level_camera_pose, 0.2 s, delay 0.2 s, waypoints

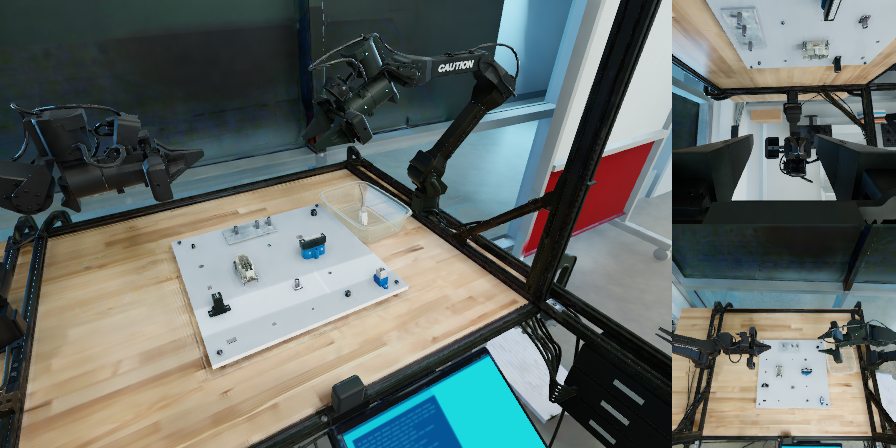R -47 280 765, -78 48 -41, 45 -2 -89, 60. Camera 536, 0 53 85, 100 0 0
R488570441422548459545498411060

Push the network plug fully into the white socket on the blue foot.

R498578448439572468545498411045
